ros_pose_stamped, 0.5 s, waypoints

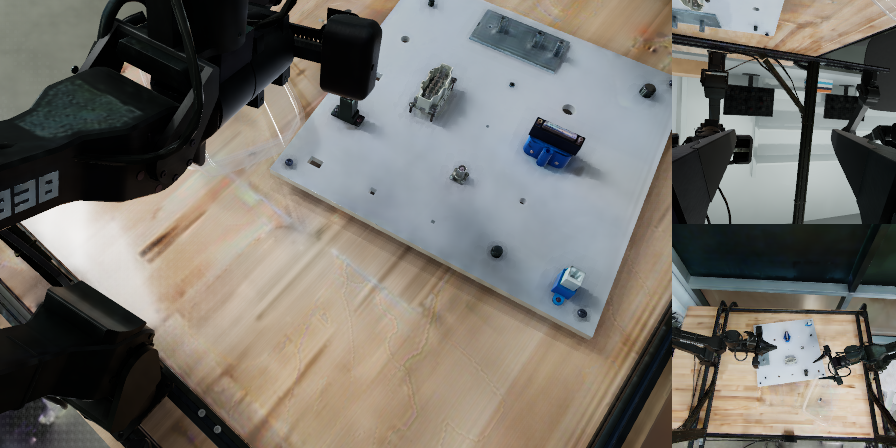R 341 77 198, 90 26 -35, -31 95 -8, 75. Camera 53 -202 551, 35 29 -89, 65 -76 1
pose: {position: {x: 0.3407, y: 0.0769, z: 0.1980}, orientation: {x: -0.151, y: 0.809, z: 0.056, w: 0.565}}
gripper: {position: 0.0745}

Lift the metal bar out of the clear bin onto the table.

pose: {position: {x: 0.3234, y: 0.1162, z: 0.1545}, orientation: {x: -0.256, y: 0.838, z: 0.081, w: 0.474}}
gripper: {position: 0.0588}
